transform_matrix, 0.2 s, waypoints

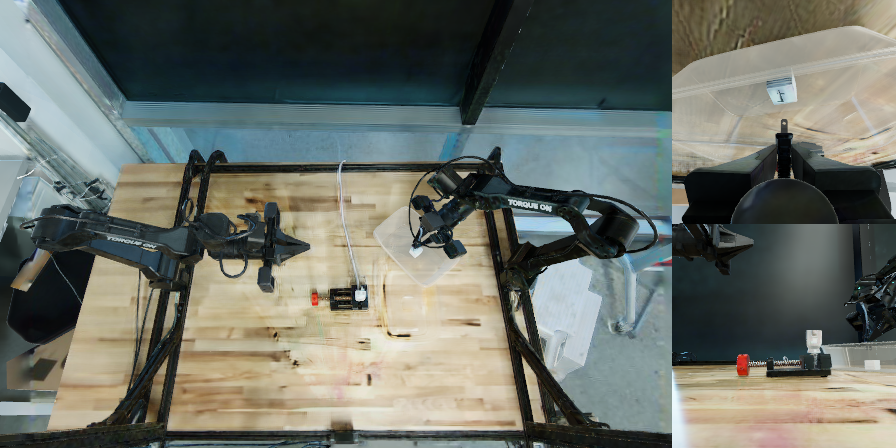R 259 -84 80, 57 31 -76, -46 89 2, 12. Camera 468 305 1019, 1 -43 -90, -100 -1 -1
matrix: -0.681 -0.457 0.572 0.259 -0.333 0.889 0.314 -0.084 -0.652 0.023 -0.758 0.080; gripper: 0.012

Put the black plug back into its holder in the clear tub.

matrix: -0.675 -0.468 0.570 0.256 -0.344 0.883 0.318 -0.087 -0.653 0.019 -0.757 0.072; gripper: 0.000
